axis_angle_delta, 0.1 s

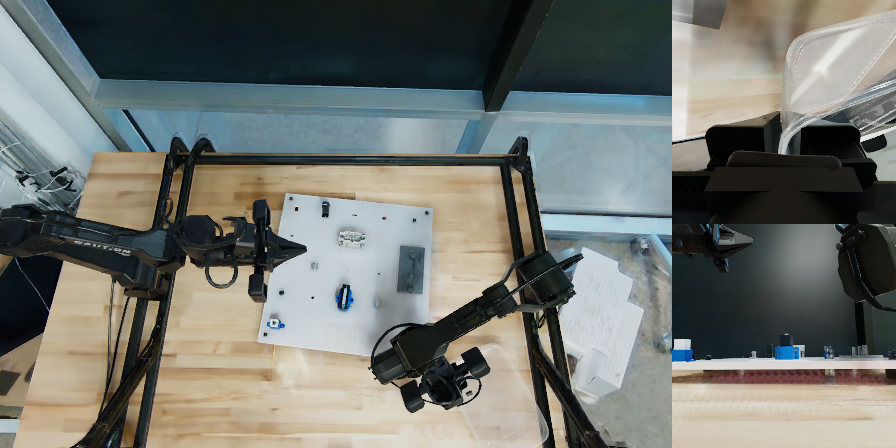R 219 238 38, -51 53 -67, -85 -41 32, 4. Camera 467 283 1053, 1 -41 -91, -100 0 -1

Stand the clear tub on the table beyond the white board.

gripper: 0.0
